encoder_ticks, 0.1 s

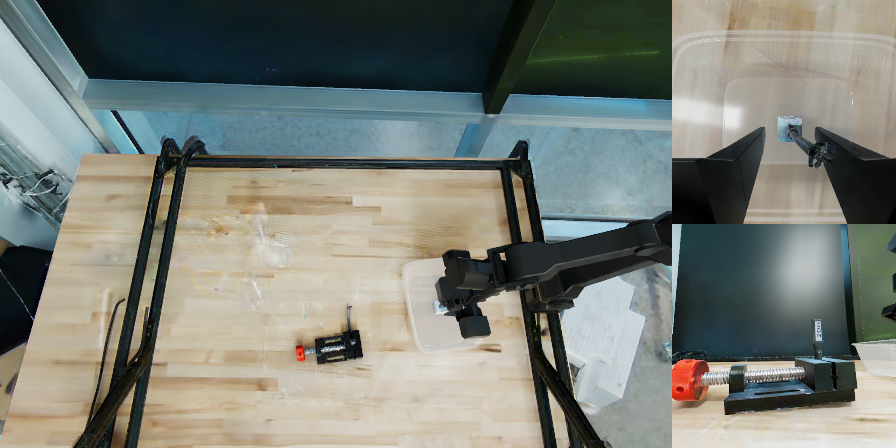R joints 4 63 29 -34 -1 -4, 225 21 56, 38 5 -92, 15 -99 0, 45. Camera 474 298 1056, 0 -42 -91, -100 -1 1
2095,2762,2377,1662,2031,2003,45

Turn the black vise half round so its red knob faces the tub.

2096,2757,2393,1645,2033,2009,44
